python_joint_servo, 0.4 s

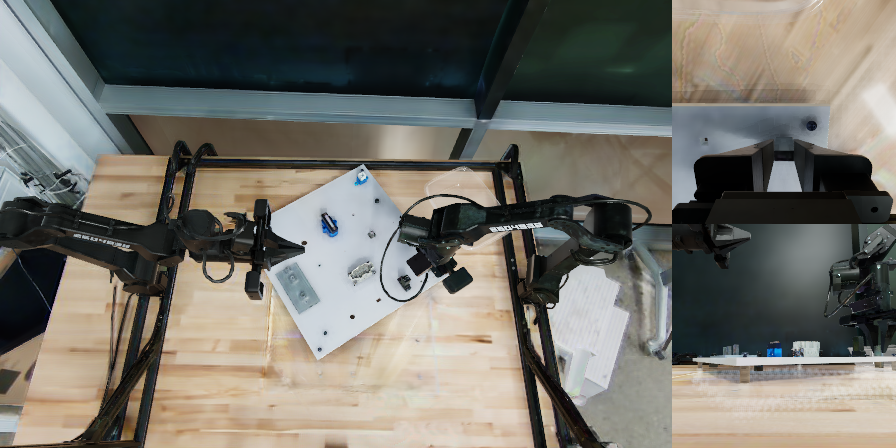R joints -13 90 49 -48 0 -47, 240 -58 50, 1 -1 -100, -55 83 -1, 16. Camera 470 308 1050, 1 -43 -90, -100 -2 1
arm.servo_j([-0.230, 1.570, 0.857, -0.840, 0.001, -0.814])
arm.gripper.move(0.016)

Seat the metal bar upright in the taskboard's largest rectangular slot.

arm.servo_j([-0.233, 1.578, 0.851, -0.833, -0.008, -0.818])
arm.gripper.move(0.000)
